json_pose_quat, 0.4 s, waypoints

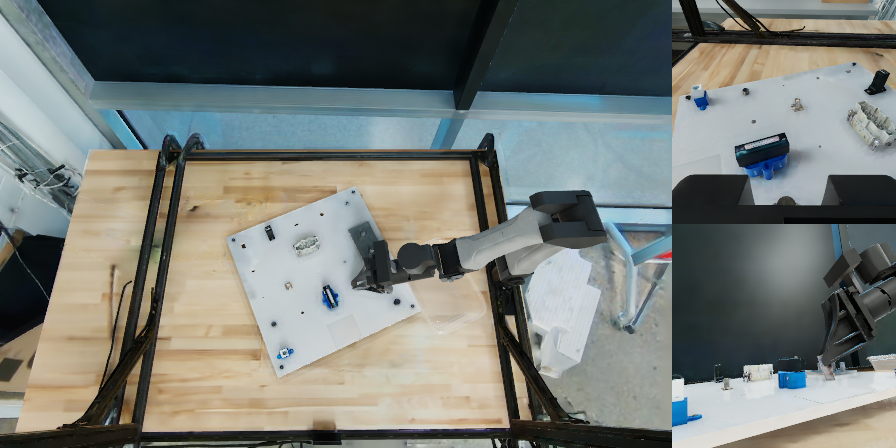R 385 36 63, 91 8 -41, 8 -100 0, 13. Camera 451 304 1059, -1 -40 -92, -100 0 1
{"arm": {"position": [0.385, 0.036, 0.063], "rotation": [0.024, -0.840, -0.035, -0.541], "gripper": 0.013}}

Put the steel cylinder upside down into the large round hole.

{"arm": {"position": [0.378, 0.035, 0.060], "rotation": [0.023, -0.805, -0.036, -0.592], "gripper": 0.000}}
